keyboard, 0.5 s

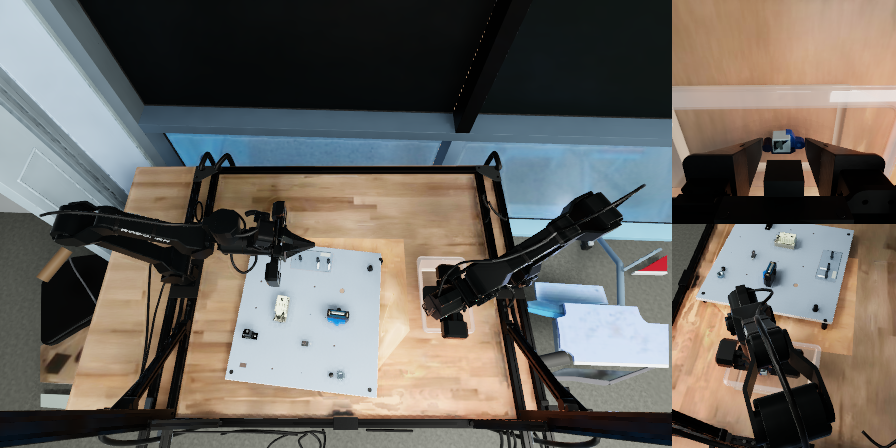R 280 1012 243, -14 99 0, -3 0 -100, 41. Camera 1036, -1 90 44, 100 1 0

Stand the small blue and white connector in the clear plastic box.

> f4 w1 x41
